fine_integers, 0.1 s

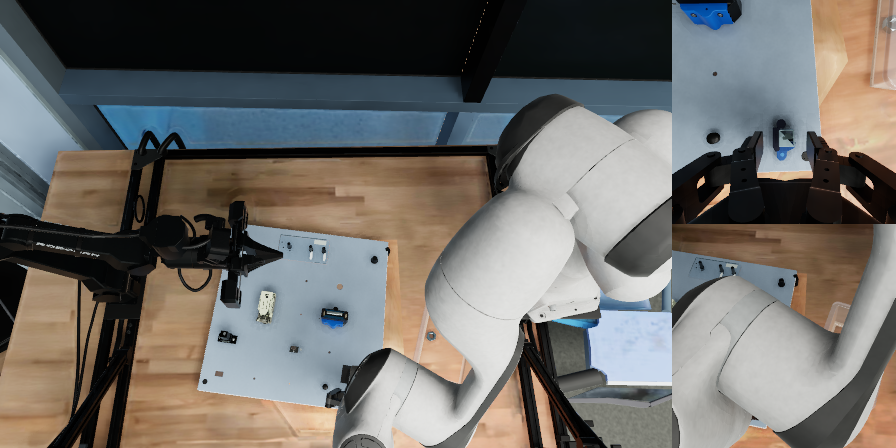R 389 243 71, -6 -30 -95, -99 16 1, 40. Camera 450 305 1070, -1 -40 -92, -100 0 1
38904,24340,7124,18705,-21942,2861,3974

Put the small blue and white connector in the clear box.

39002,24468,6625,18725,-21958,2885,3982
